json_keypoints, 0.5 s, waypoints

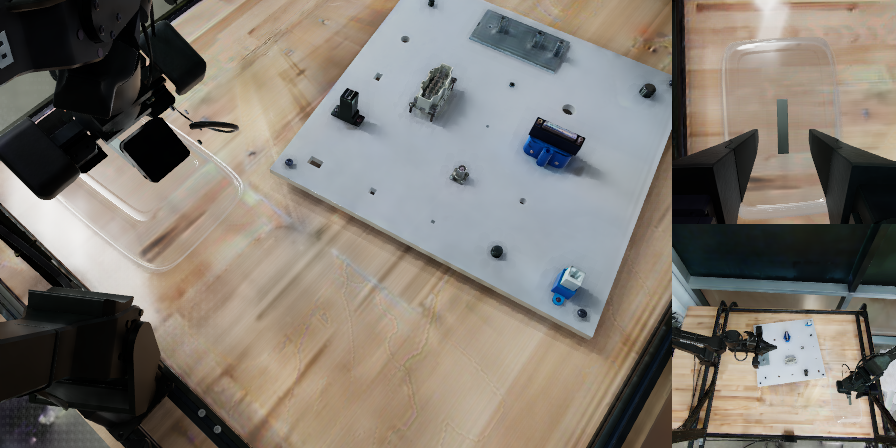R 161 181 110, 4 44 -90, 100 -2 3, 39. Camera 53 -202 551, 35 29 -89, 65 -76 1
{"arm": {"points": [156.7, 128.1, 217.3, 131.5, 182.1, 109.0, 190.5, 180.7, 110.7]}}

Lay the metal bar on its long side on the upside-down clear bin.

{"arm": {"points": [140.6, 98.3, 262.5, 130.6, 160.0, 155.7, 190.0, 153.1, 163.2]}}
